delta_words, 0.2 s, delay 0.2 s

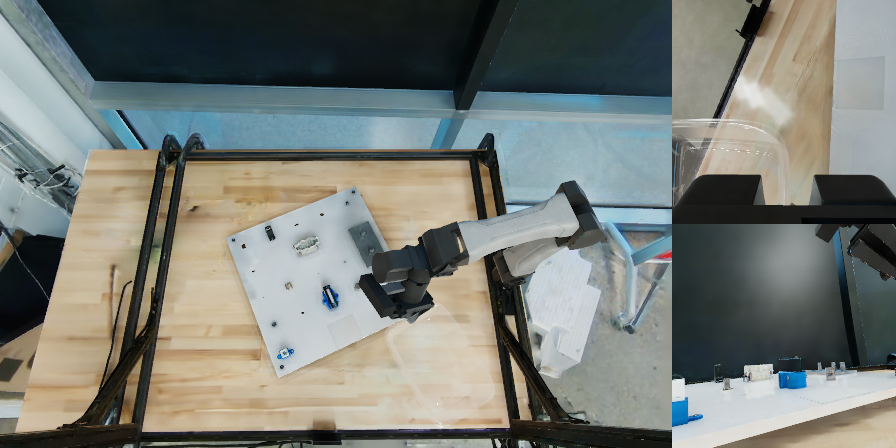R 179 918 173, -19 84 -51, -43 39 81, 6. Camera 1059, 1 92 40, 100 -1 0

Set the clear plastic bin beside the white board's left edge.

R left 21 down 40 near 26 tipaway 3 cw 4 tipleft 1 close 6
